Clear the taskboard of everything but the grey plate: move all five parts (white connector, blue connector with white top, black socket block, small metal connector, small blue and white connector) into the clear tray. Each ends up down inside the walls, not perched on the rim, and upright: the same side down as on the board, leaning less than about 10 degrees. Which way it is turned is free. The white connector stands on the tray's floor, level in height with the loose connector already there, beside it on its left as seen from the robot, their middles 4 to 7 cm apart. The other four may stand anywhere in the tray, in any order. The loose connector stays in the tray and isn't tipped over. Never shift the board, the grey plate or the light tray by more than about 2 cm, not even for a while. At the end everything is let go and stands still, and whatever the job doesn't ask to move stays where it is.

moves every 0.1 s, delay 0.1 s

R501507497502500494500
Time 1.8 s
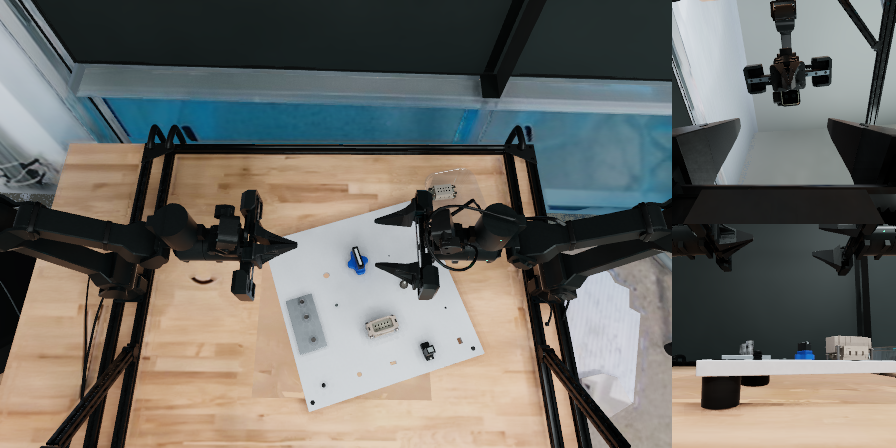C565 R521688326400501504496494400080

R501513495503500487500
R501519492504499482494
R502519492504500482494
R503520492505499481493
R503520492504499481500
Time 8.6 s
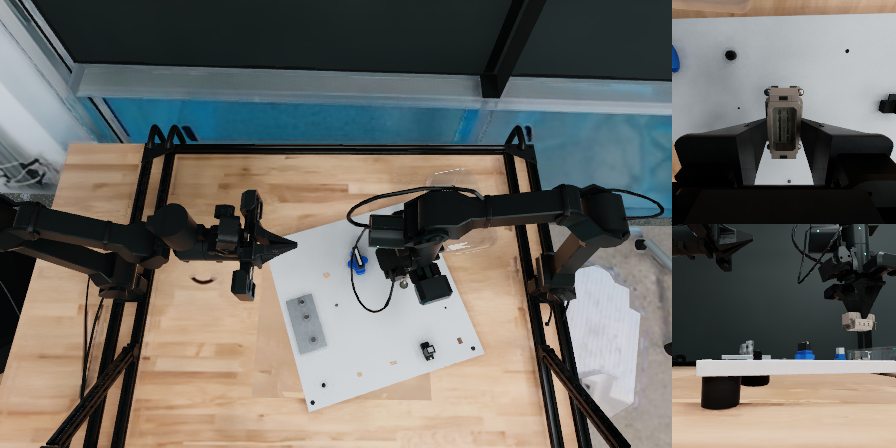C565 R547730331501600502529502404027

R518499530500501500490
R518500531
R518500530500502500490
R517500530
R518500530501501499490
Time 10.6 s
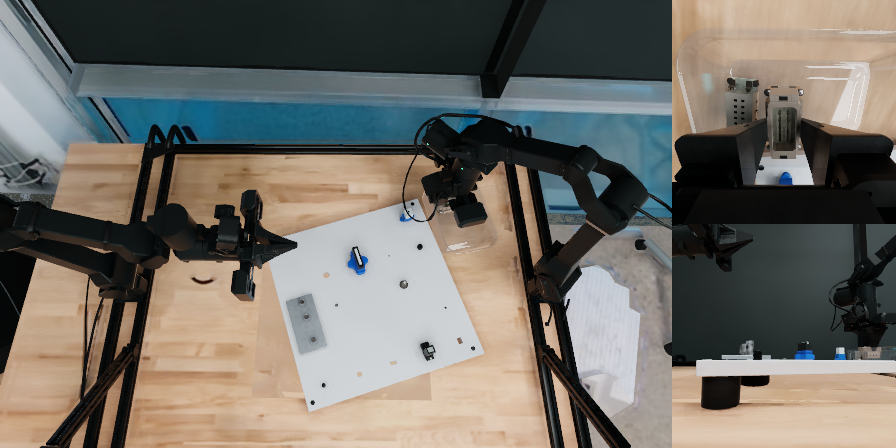C565 R573745375502600502524502403027

R500510500
R499509499
R500507500
R500506500
R500506500
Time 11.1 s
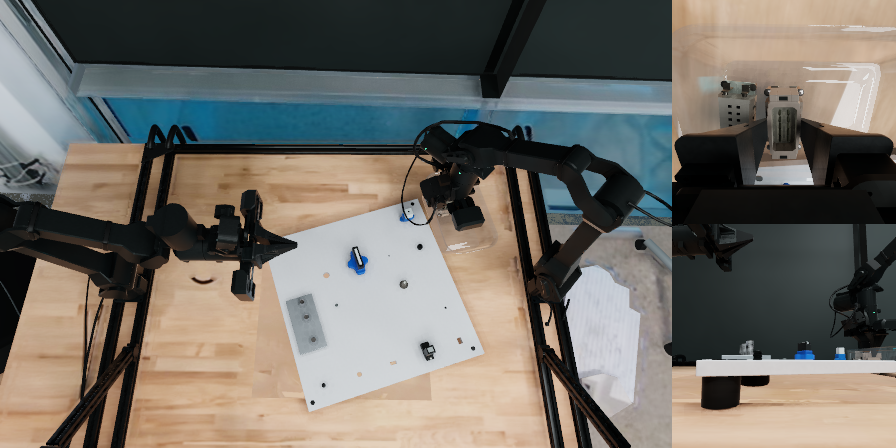C565 R573749375502600502524502403027

R500505500
R500505500
R500505500
R500503499
hold
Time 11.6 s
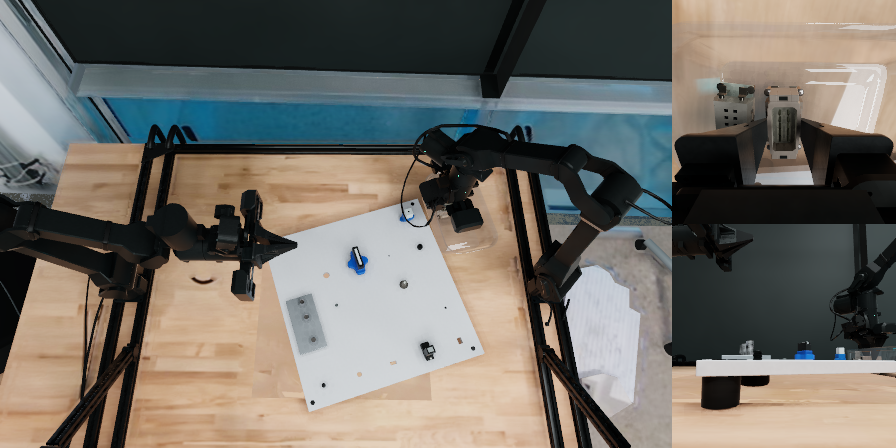C565 R573751375502600502524502403027

hold
hold
R500500500500500500514
R500501500500500500506
R501500500
hold
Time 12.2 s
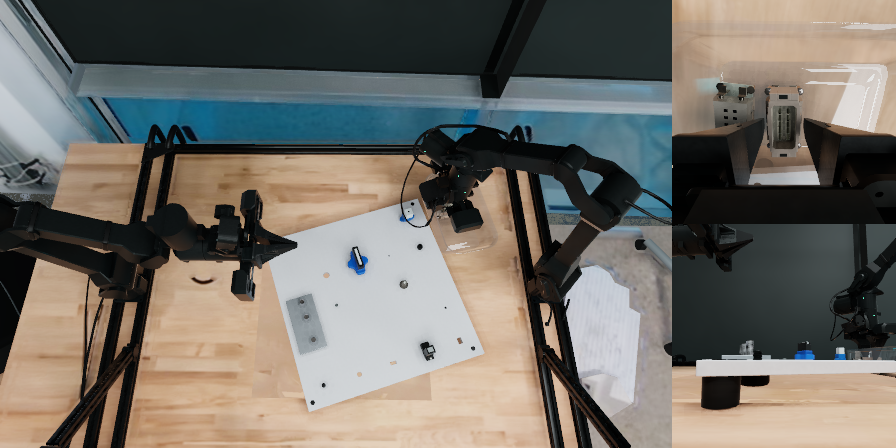C565 R573752375502600502524502403034

R500494500
R499487500
R498474498
R497466494
R492468485
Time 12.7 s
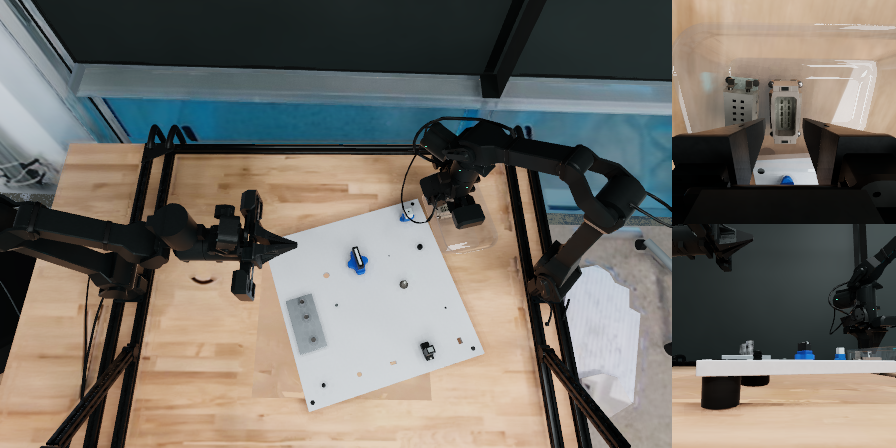C565 R572745375501600503524502403033

R488475478
R483485472
R483492471500499500500
R482497470
R482499470499499500500
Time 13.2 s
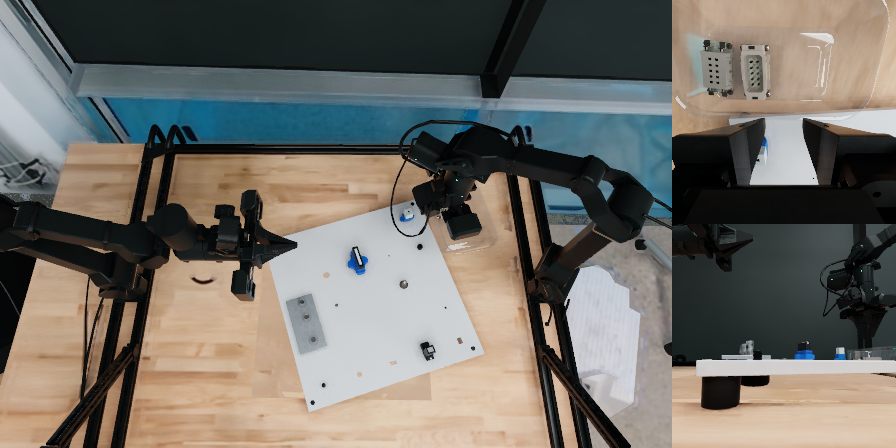C565 R565735363502600503525502403033

R482499470
R481500469500498501500
R481501469500497500500
R482502469499497500500
R482505470
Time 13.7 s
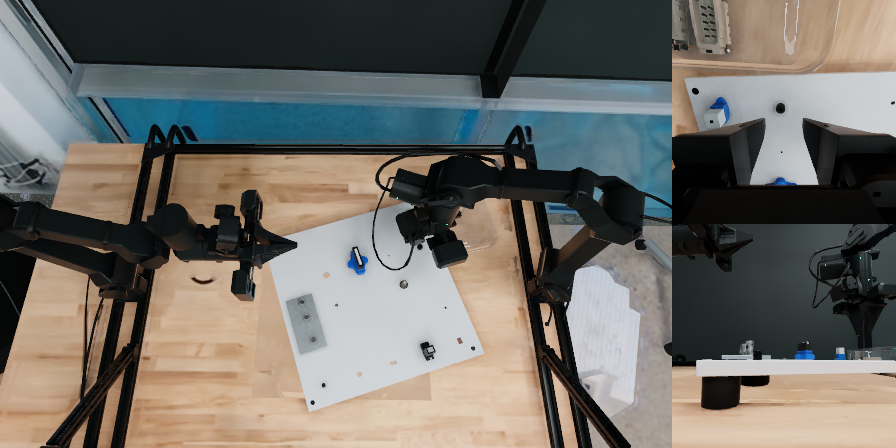C565 R556735348501600503529502404033

R483507470500498500500
R484509474
R487510477
R489508483
R494505490
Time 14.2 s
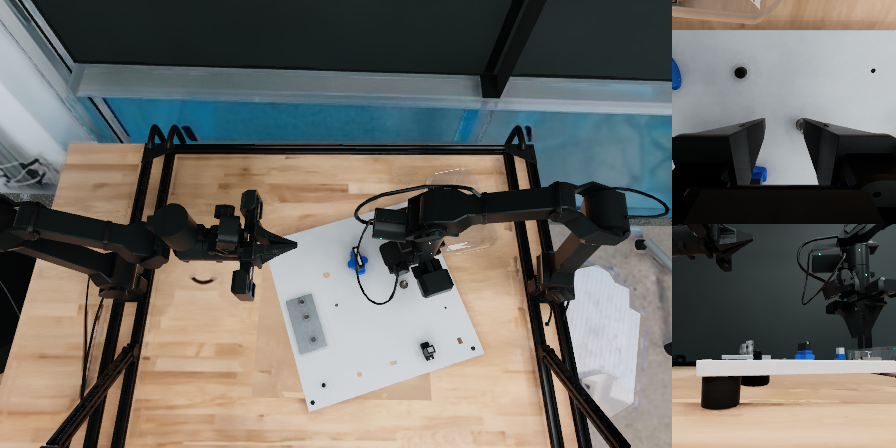C565 R548739334501600502531502405033

R495504493
R495505493499499500500
R495505491
R497505493
R497504494
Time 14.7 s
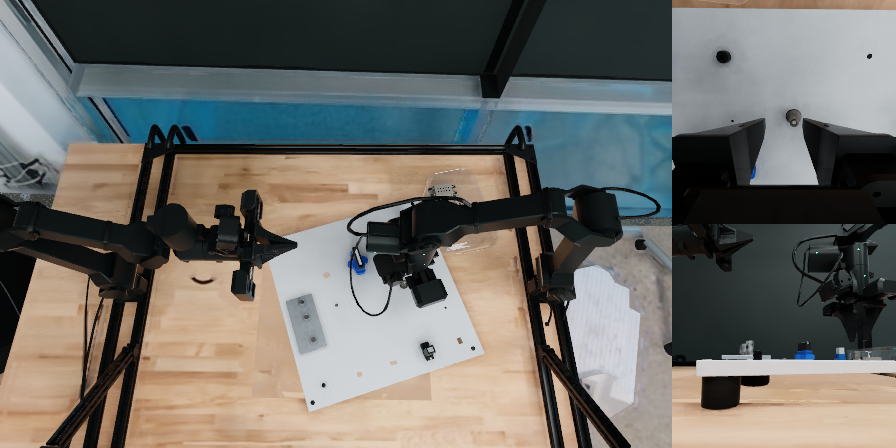C565 R545741331501600502532502405033

R497504494
R497503495
R497503496
R497503496
R499502497
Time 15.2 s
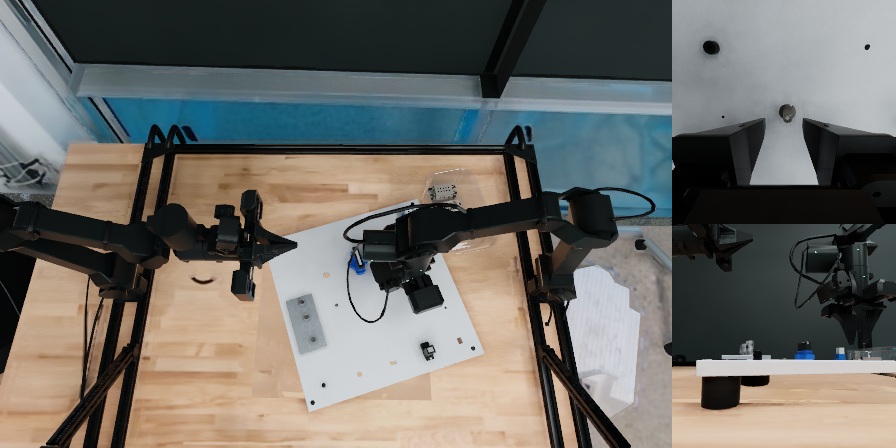C565 R544743328501600502532502405033

hold
hold
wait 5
R499504500
R500510500
R501513500
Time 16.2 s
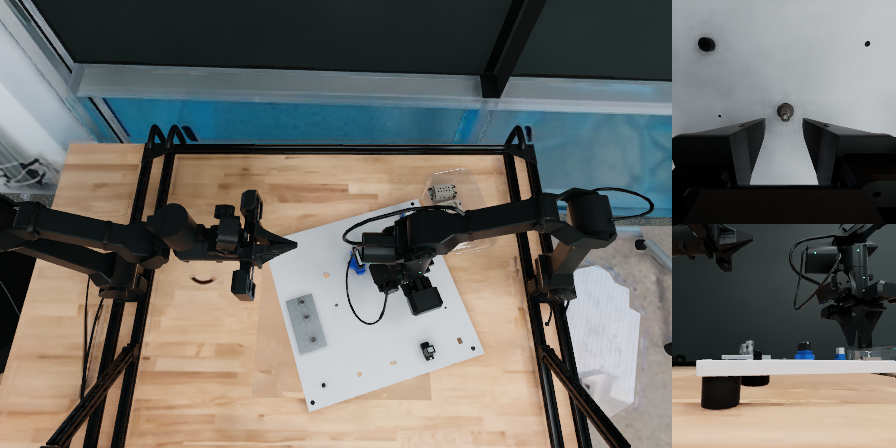C565 R543744328501600502532502405033

R501513500
R501511500500500500491
R500507500500501500491
R500504499500500500469
R500502499500500499474
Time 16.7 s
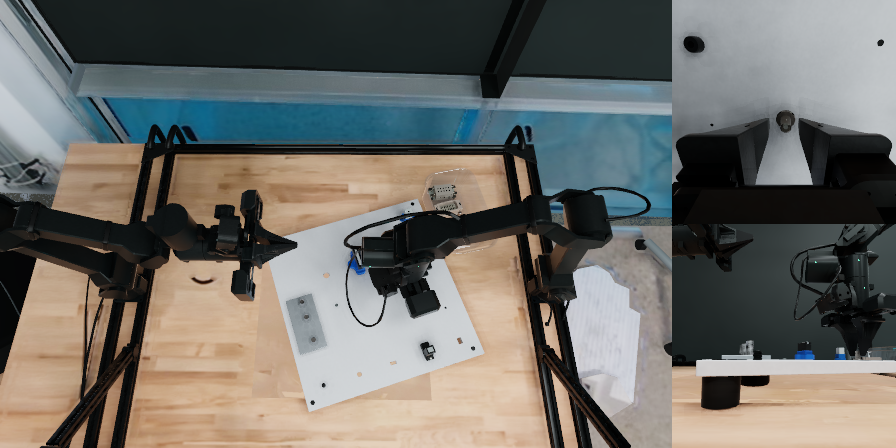C565 R543749328500600502532502405020

R501494500500500499486
R501487500500500500486
R505477504500500500486
R510472507
R520470515
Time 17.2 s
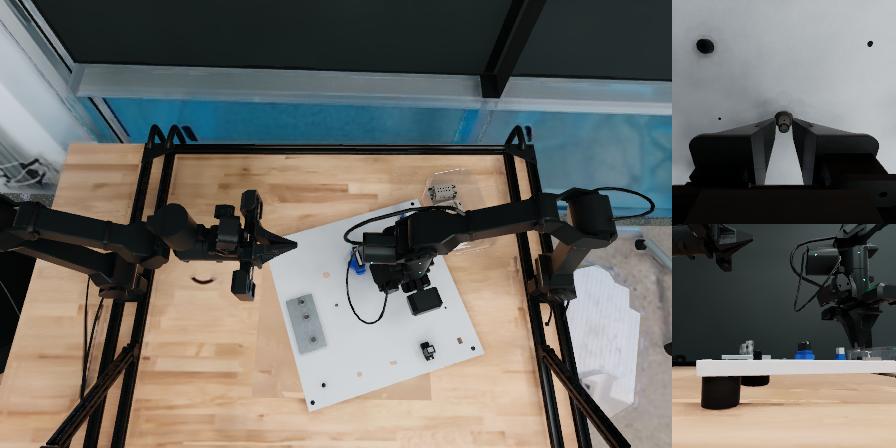C565 R544743329501600502531502405014

R528472520
R519484513
R507495504
hold
hold
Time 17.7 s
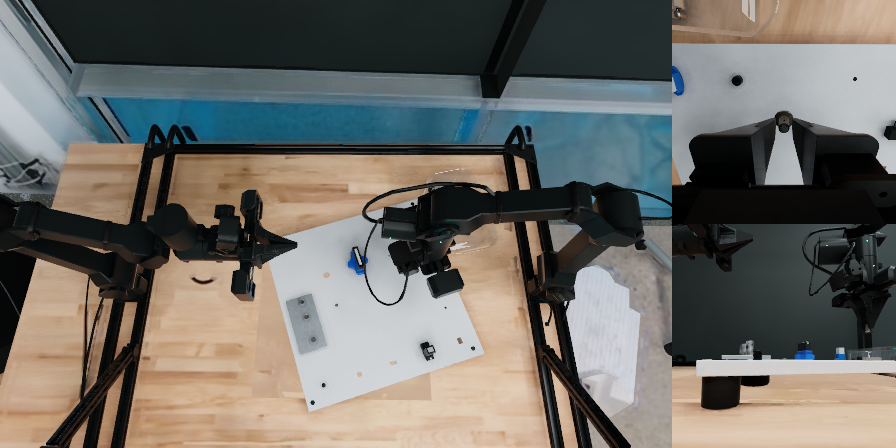C565 R552734334501600502532502405014

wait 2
R511500508500502500490
R521501516500504500490
R527502520500505500490
R528502520500505500490
R527502520500506500490
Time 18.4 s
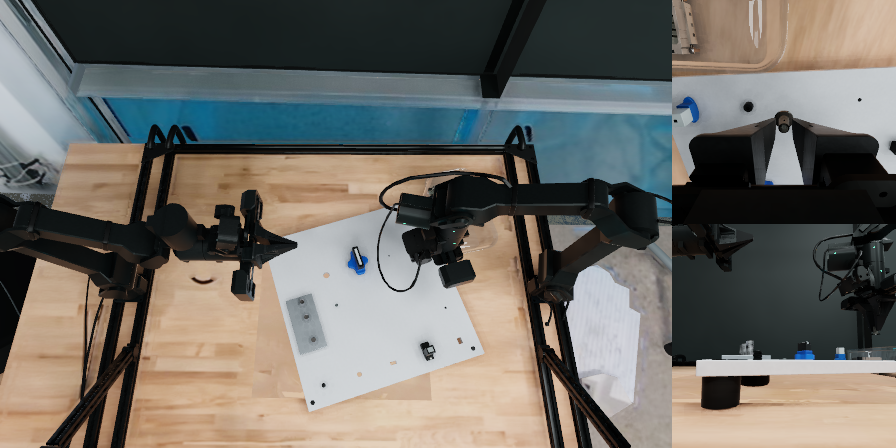C565 R560735340501600502526502403014

R527501519500506500490
R527500520500506500490
R528500520500506500490
R528501519500505500490
R527502520500504500490
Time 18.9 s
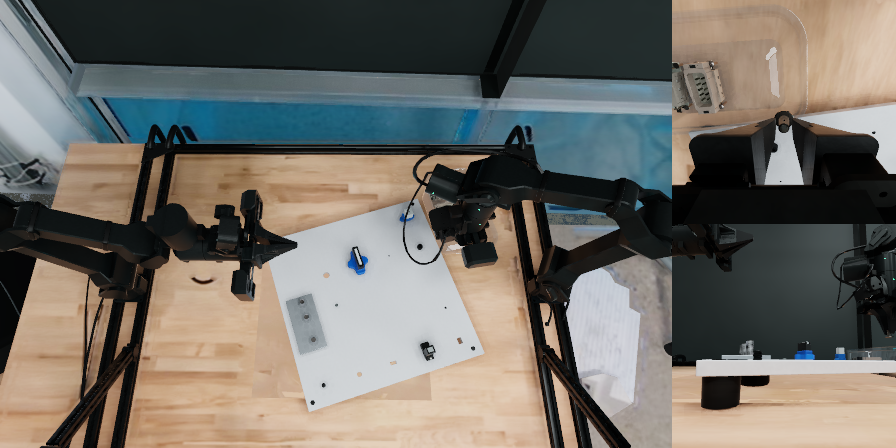C565 R574735350501600502516501401014

R525506519500504500490
R525511518500504500490
R517521512
R509527508
R503518503
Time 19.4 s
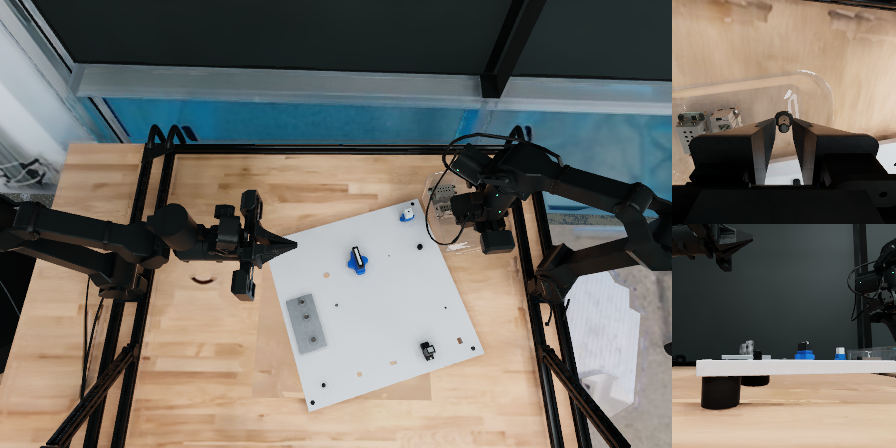C565 R585741357501600501510501401014

R502516501
R500517501
R499519500
R498512500
R500510500
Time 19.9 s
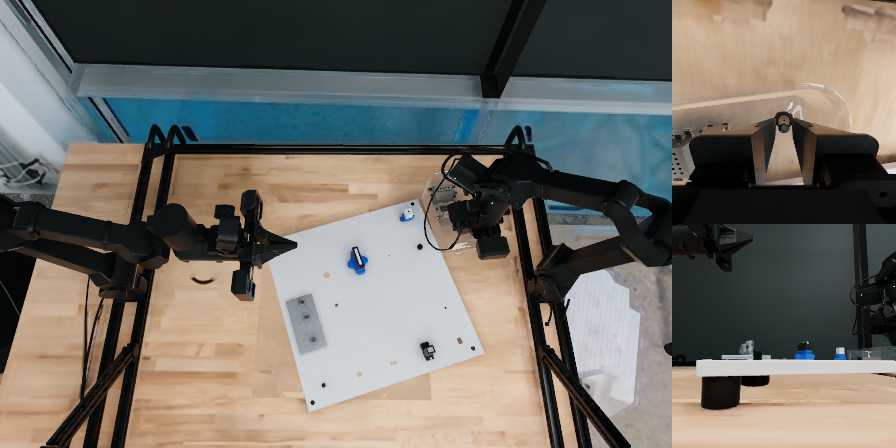C565 R586749358501600502510502401014

R501509500
R500509500
R500507500
R500507500
R500506500
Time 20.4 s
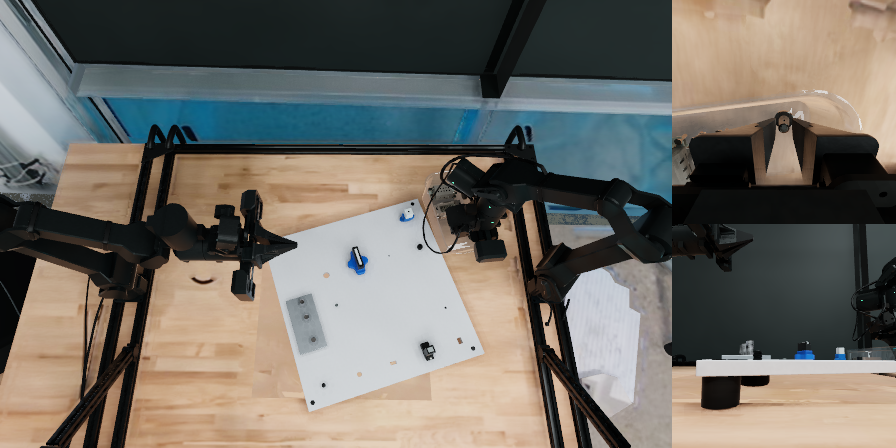C565 R586753358501600502510501401014

R500505499
R500503500
R500503500
R501502500
R501502499
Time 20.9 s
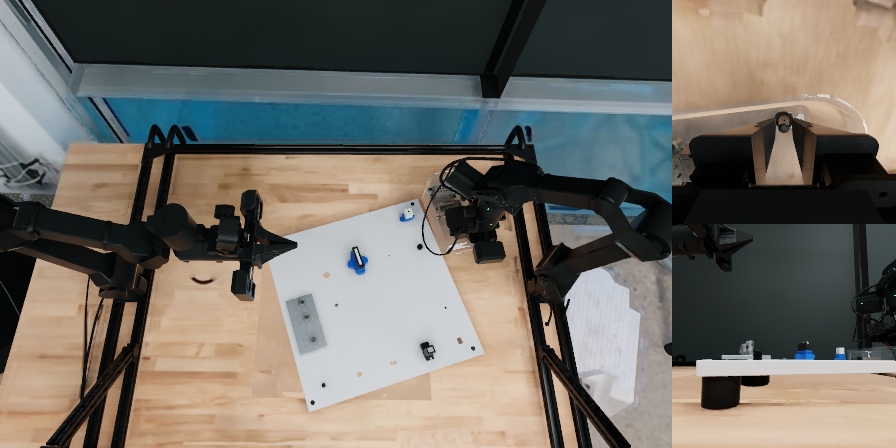C565 R586755358501600502510501401014

R500501500
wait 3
R500500501500500500514
R499500501500500500507
R500501500500500499505
R500500500
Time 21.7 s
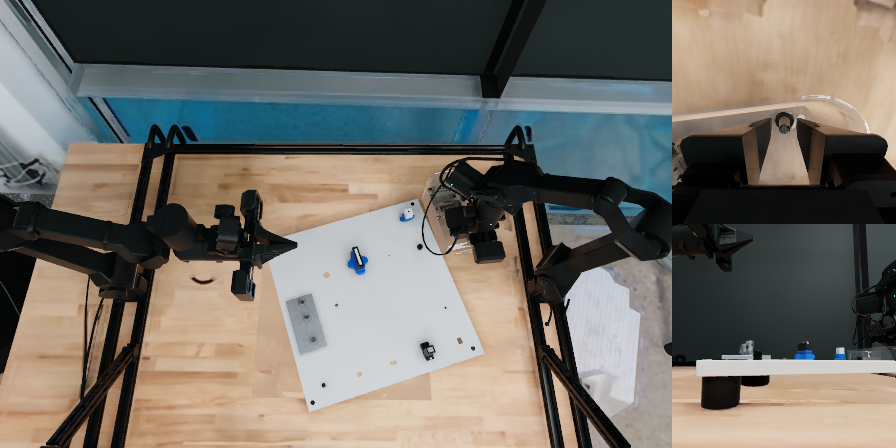C565 R586756358501600501510501401022

R500493501
R501487499
R500472499
R500462499
R495461491
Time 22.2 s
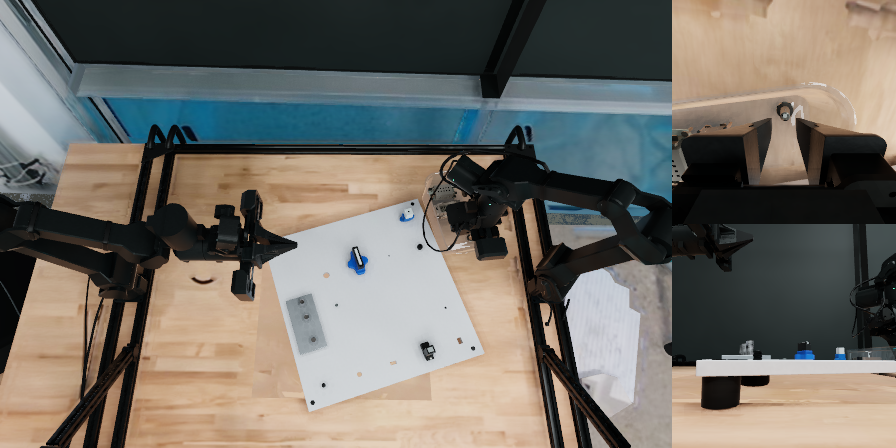C565 R585748358501600502511501401021

R493466484
R488476476500499501500
R488486471500498500500
R486494468500498500500
R485497468500498500500
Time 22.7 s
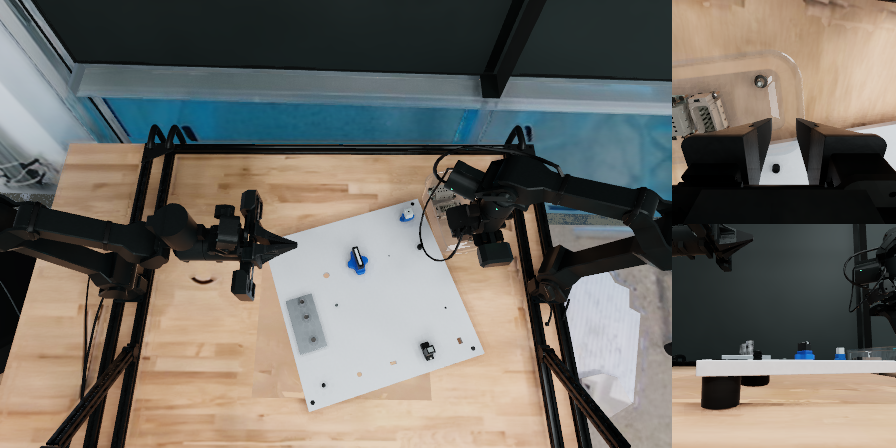C565 R581736348502600502513502401021

R485500468499497500500
R486500467500496500500
R485500468500496500500
R485500468500496500500
R485500468499496500505
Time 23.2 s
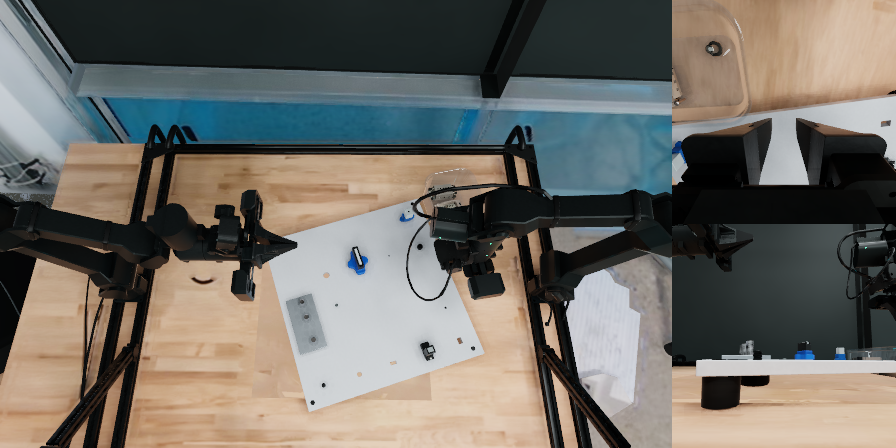C565 R573735332501600502518502402021

R485500468500496500505
R485500469500496500507
R485500468500495500500
R486500468500495500505
R485501468500495500500
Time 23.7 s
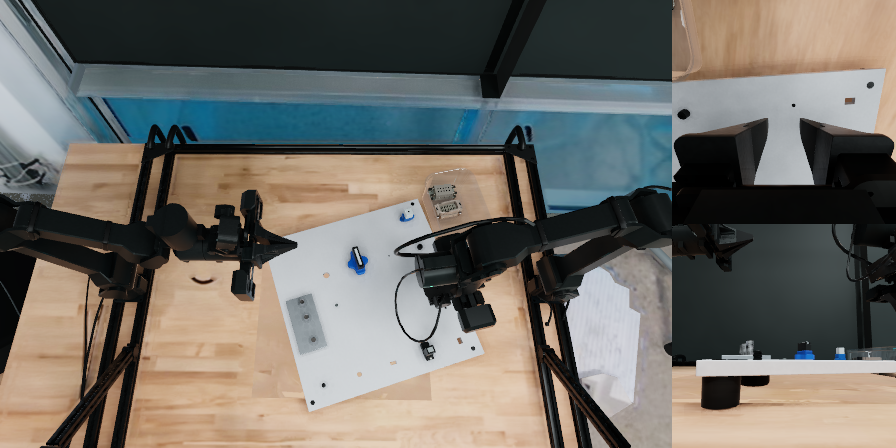C565 R566735316501600502526502403028

R485501468500496500500
R486502468499496500500
R491501481
R492501484
R491501482500499500500
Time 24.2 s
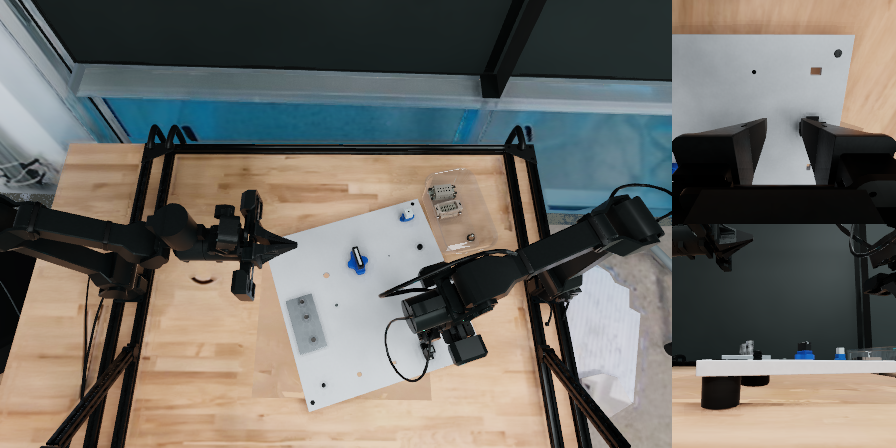C565 R559736303501600502532501405030

R491502480500498500500
R495501488
R496502491
R496502491
R496502490
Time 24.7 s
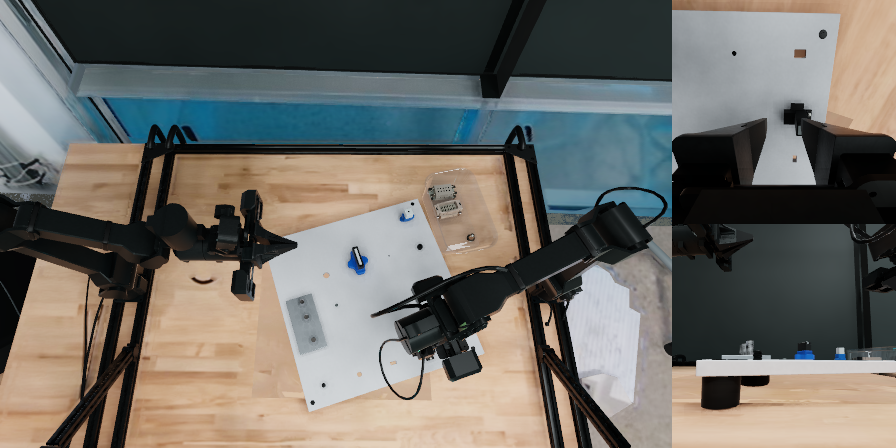C565 R556737296501600502533501406030

R496501491
R497500494500499500500
R497501494
R498501495
R499501494
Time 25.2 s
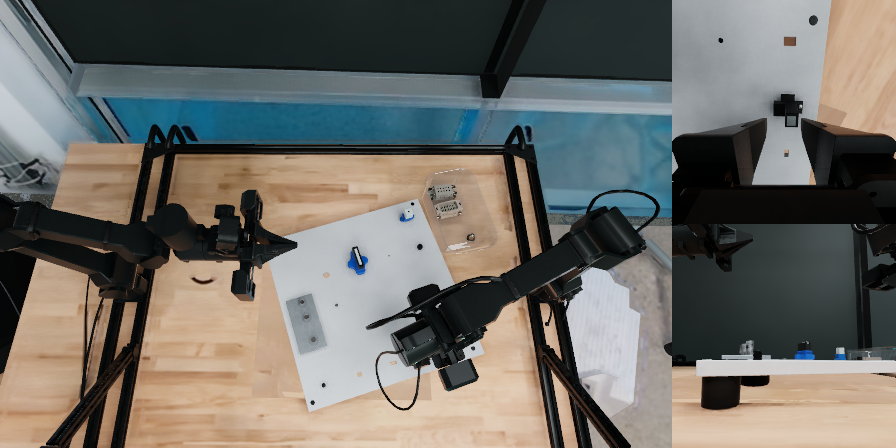C565 R554738292501600502534501406030

R498501495
R499501497
hold
hold
hold
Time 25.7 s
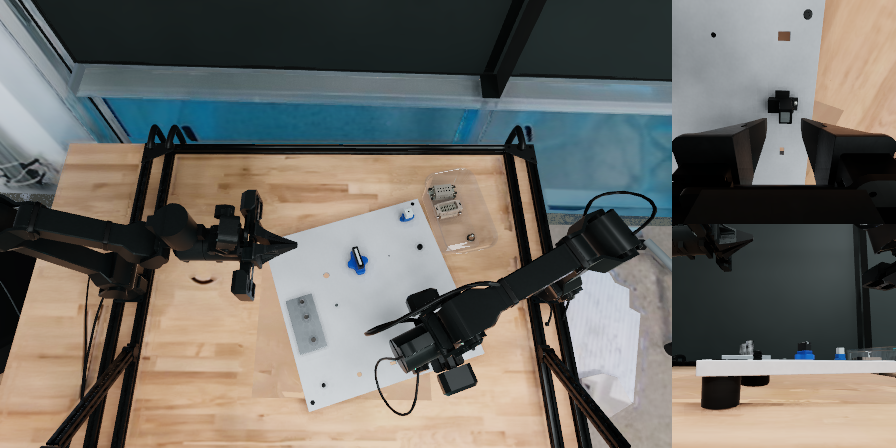C565 R554738291501600502534501406030

R500507500
R500513501
R500517500
R500518500
R500513499500500500492
R500508500500500501492
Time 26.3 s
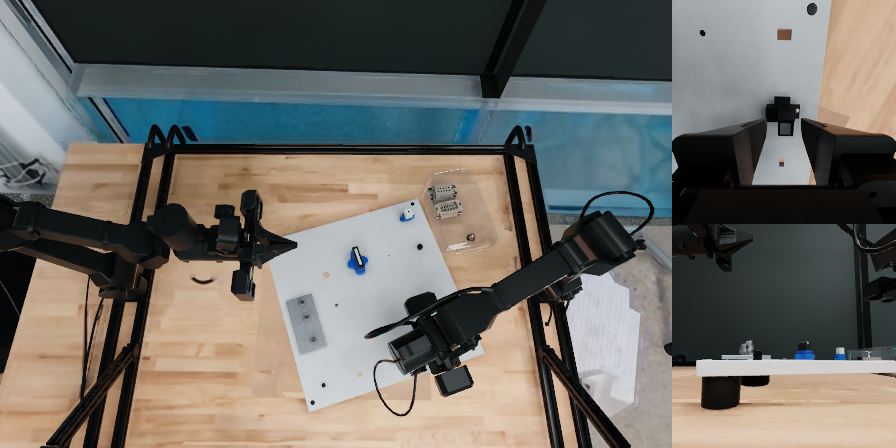C565 R553745291501600502534501406029

R500503500500500500471
R500502500500500500475
R500493499500500500487
R501486500500500500487
R499470500500500500487
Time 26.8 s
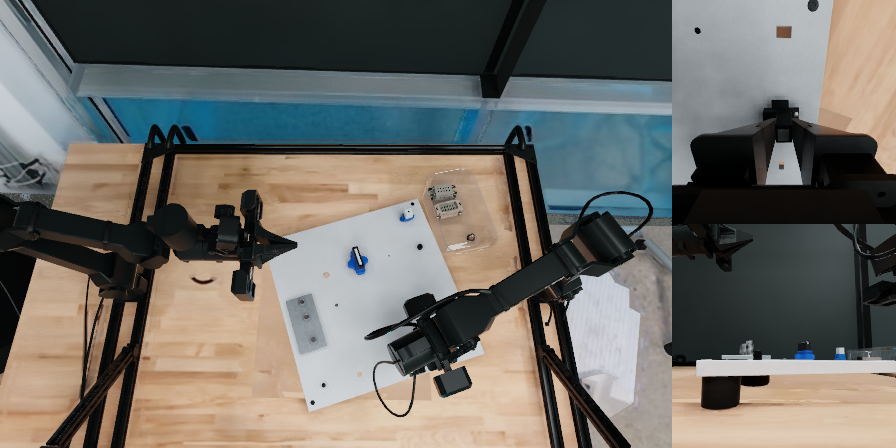C565 R553745291500600502534501406013

R500458501
R499470500
R501490500
hold
hold
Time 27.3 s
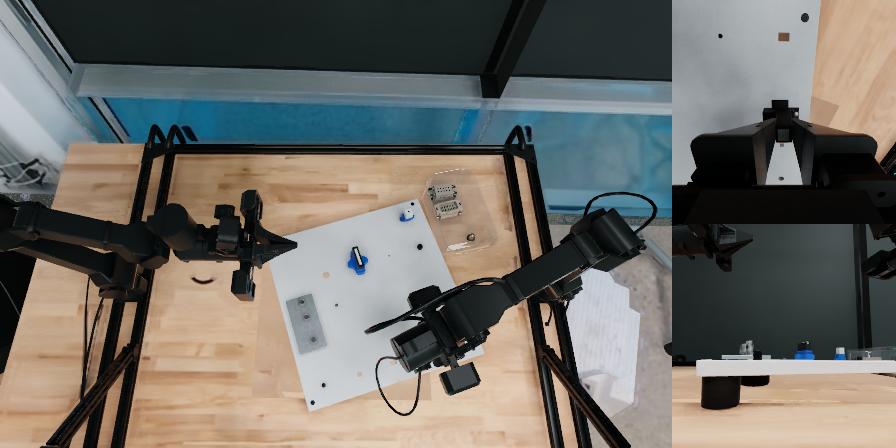C565 R554733291501600502534502406013

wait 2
R504499514
R510498527
R512498534
R512497533
R512498533
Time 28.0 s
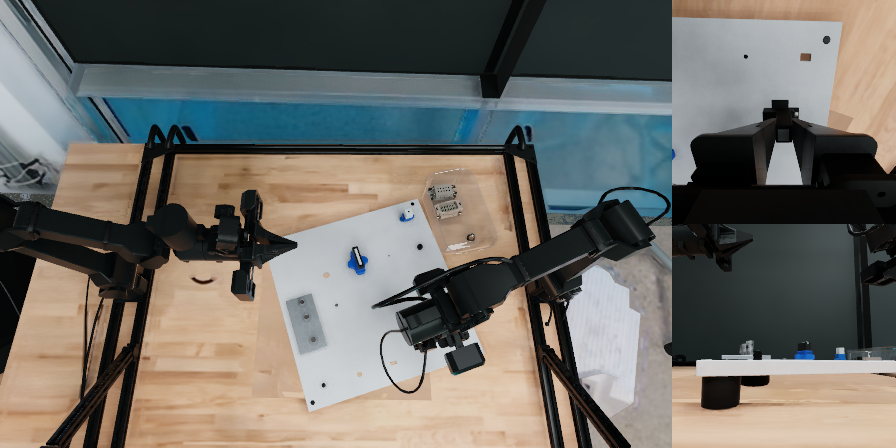C565 R557733301501600502534502406013

R512497533
R512498533
R512498533
R512499533
R512499533
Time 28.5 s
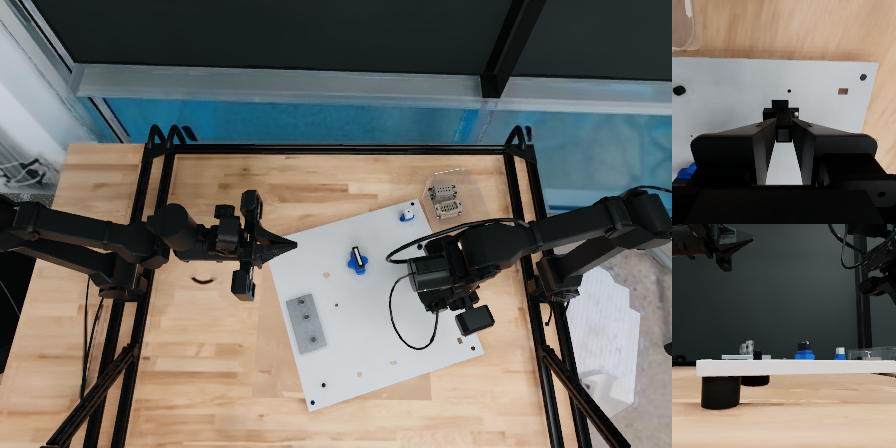C565 R563732317501600502534501406013

R512499533
R513500533
R513500534
R513500533
R512499533
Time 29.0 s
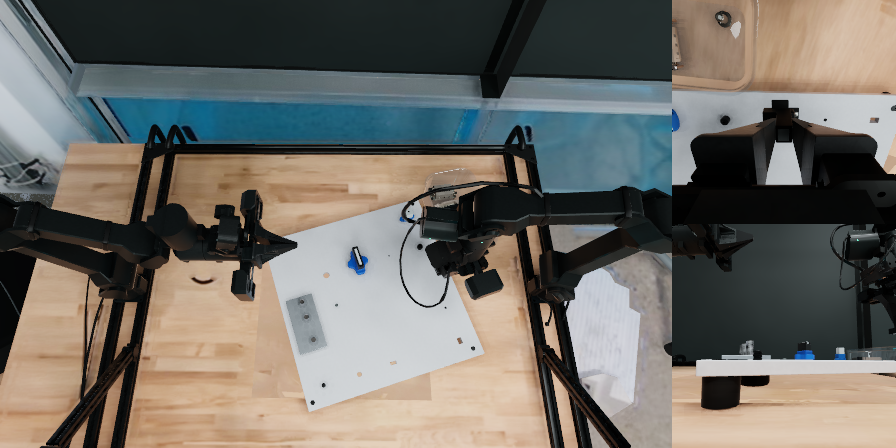C565 R570732334501600501533501406013

R512499533
R513500533
R512499533
R512500533
R512500533
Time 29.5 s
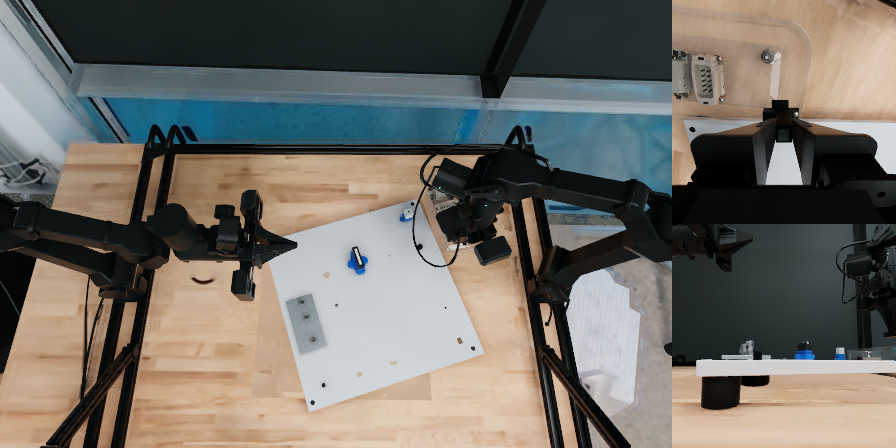C565 R576731350501600501533500406013

R512505532501499500490
R511509532
R509518524
R506526514
R502518506
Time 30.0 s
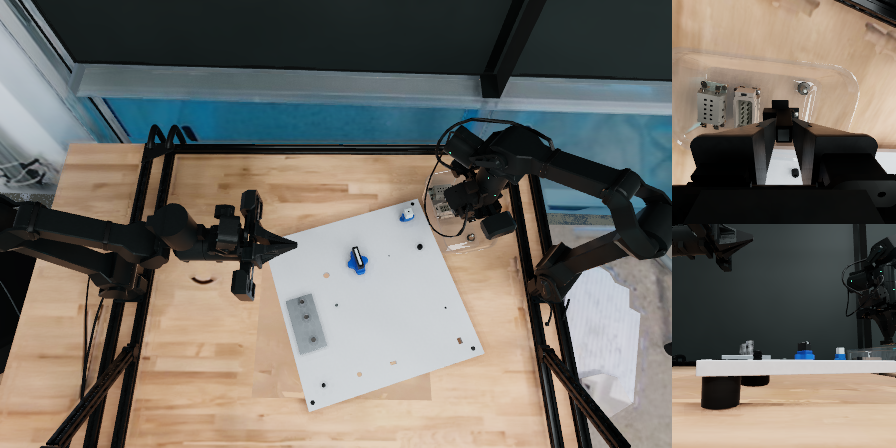C565 R581737365501600502534501406013

R500516503
R499517502
R500519500
R500513500
R501510500
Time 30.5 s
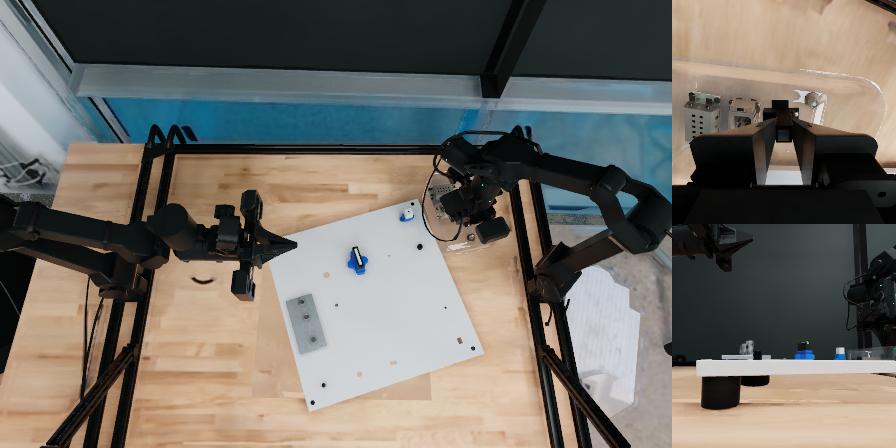C565 R582745366501600502534501406013

R500509499
R500508500
R499507500
R500506501
R500506500
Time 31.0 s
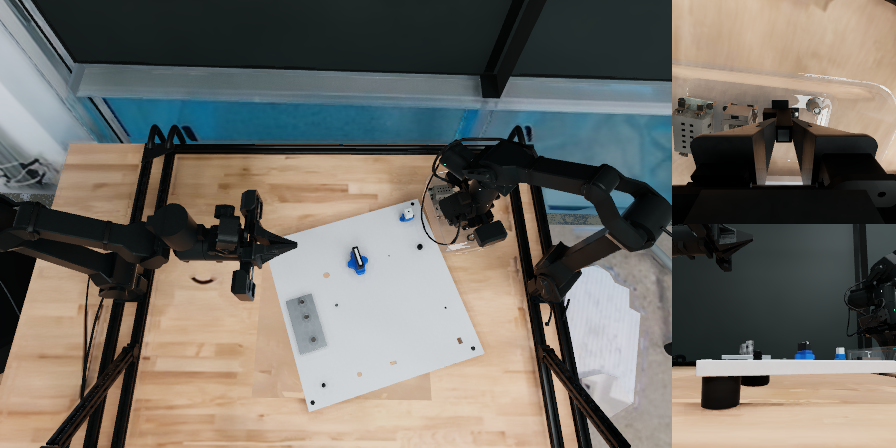C565 R582750366501600502534501406013

R500505500
R500504500
R500504500
R500502500
hold
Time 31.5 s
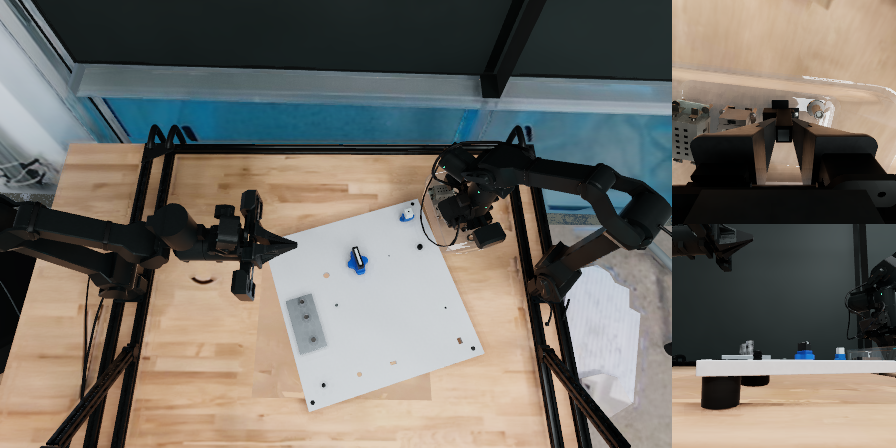C565 R582752366501600502534501406013

hold
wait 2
R499500500500500500514
R499500501500500500506
hold
R500499500
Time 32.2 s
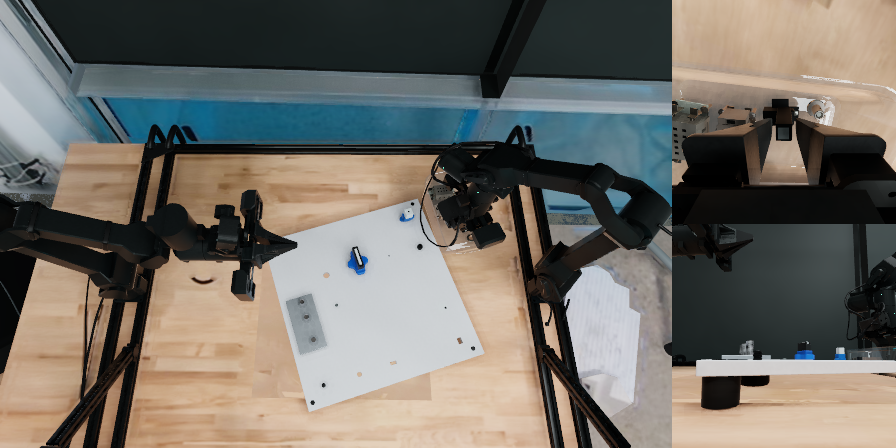C565 R582752366502600502534501406020

R499493500
R499487500
R499473501
R499463499
R490463496
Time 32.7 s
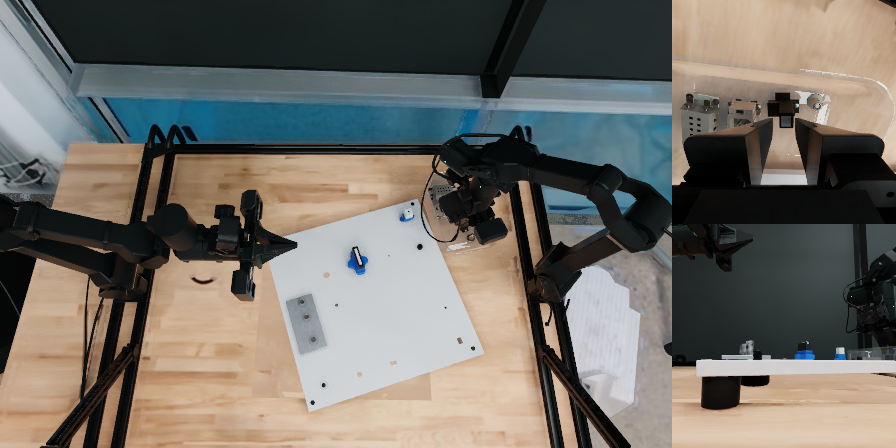C565 R581745366501600502534501406019

R482469492
R474481490
R470490488
R467496487
R467498487500501501500
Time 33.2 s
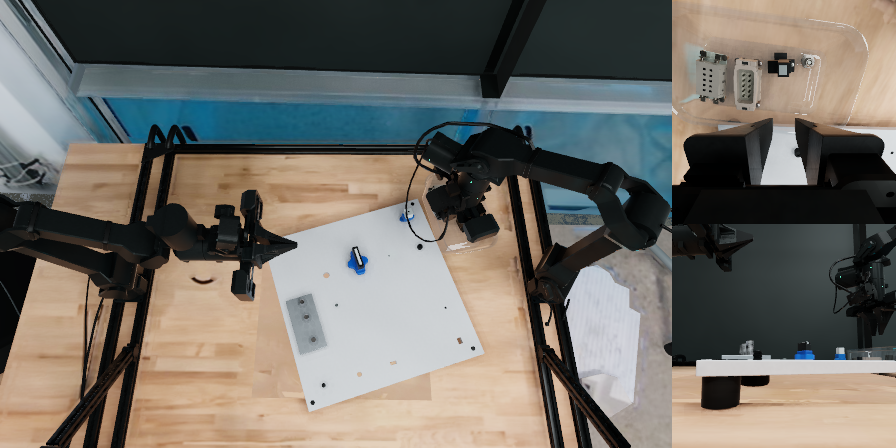C565 R570734361502600502534501406019

R467500487500501501505
R466500487500500500505
R467500487500500500513
R468500486500501500511
R467499486500501500519
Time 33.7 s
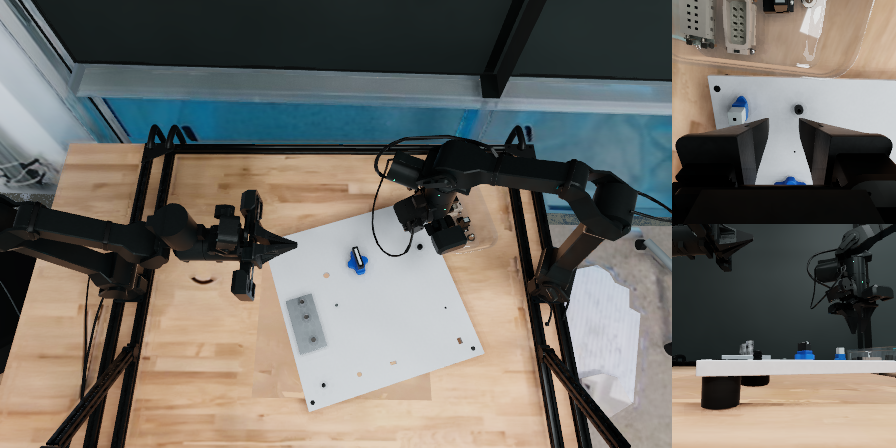C565 R554734355501600502533502406029

R467500486499501500513
R467500487500501501518
R468501487500501500512
R467502487500501500515
R467503486499500500510
